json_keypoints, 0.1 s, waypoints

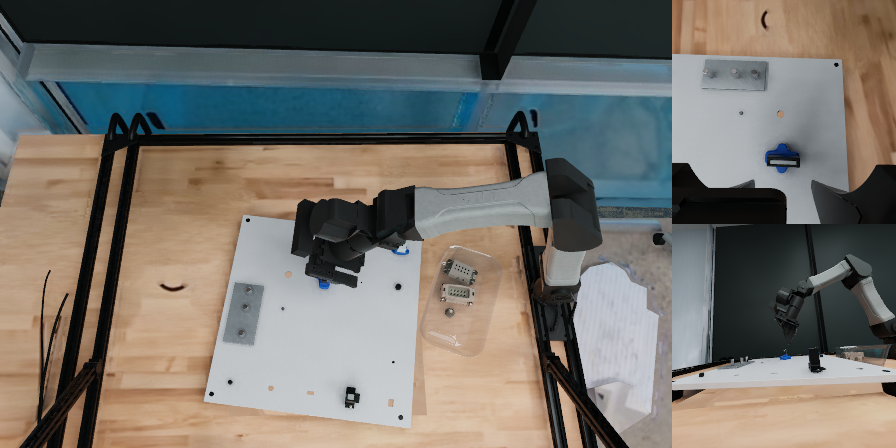R 429 -29 103, 49 -5 -87, -10 -99 0, 68. Camera 450 313 1056, -2 -41 -91, -100 1 2
{"arm": {"points": [370.2, -22.3, 207.4, 433.8, 15.1, 103.1, 424.9, -72.3, 103.4]}}

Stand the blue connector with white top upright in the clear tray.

{"arm": {"points": [380.9, -23.1, 186.3, 444.8, 13.9, 82.0, 435.4, -73.4, 82.2]}}
